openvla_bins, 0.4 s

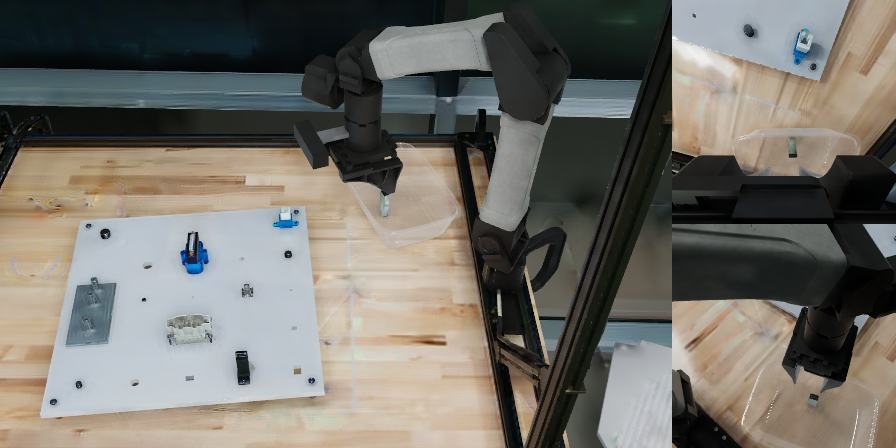R 83 -74 1282, 0 73 69, -35 -64 68, 43. Camera 926, 0 -73 -69

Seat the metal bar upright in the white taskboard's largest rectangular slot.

129 127 135 128 131 129 146
